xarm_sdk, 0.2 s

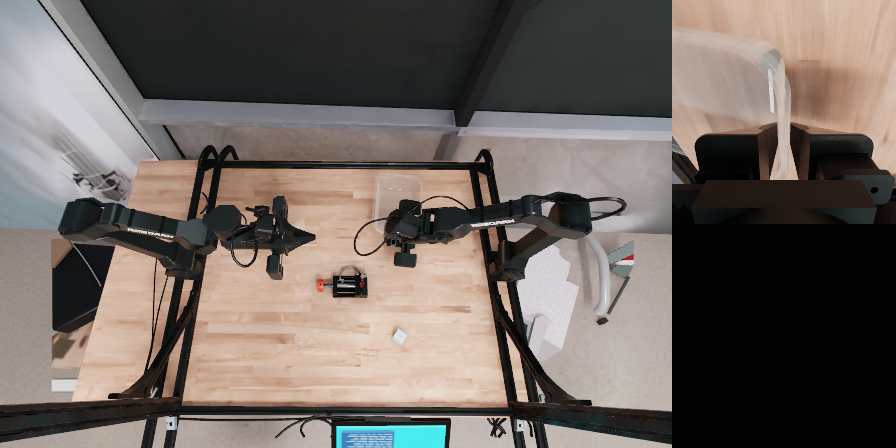R 305 -102 50, 32 -35 -88, 10 94 -33, 9. Camera 485 321 1042, 0 -42 -91, -100 -1 1
arm.set_servo_cartesian([305.5, -102.0, 50.2, -159.2, 19.6, -178.7])
arm.set_gripper_position(91)

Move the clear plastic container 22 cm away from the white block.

arm.set_servo_cartesian([305.5, -103.1, 48.7, -159.2, 19.5, -178.6])
arm.set_gripper_position(338)
